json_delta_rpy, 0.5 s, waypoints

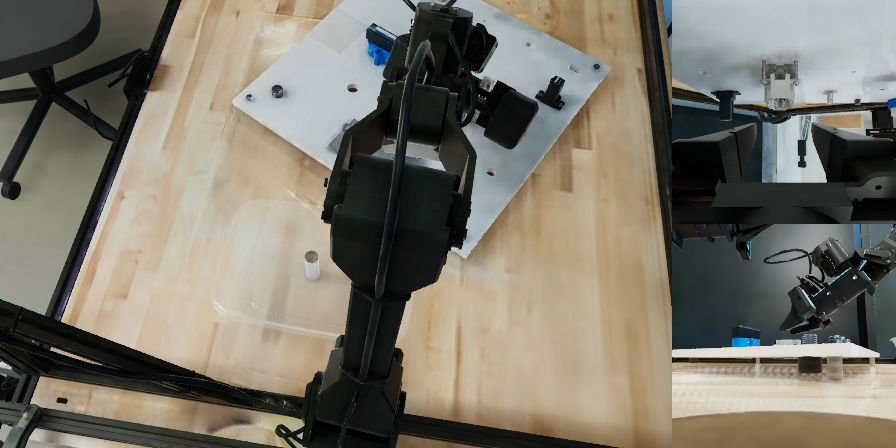R 452 -96 89, 76 -40 -52, 47 88 1, 53. Camera -115 2 709, 47 7 -88, 15 -99 1

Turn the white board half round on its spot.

{"arm": {"position": {"x": 13.6, "y": -9.9, "z": -42.3}, "rotation": {"roll": 0.2, "pitch": 1.1, "yaw": -0.9}, "grip": 0.66}}
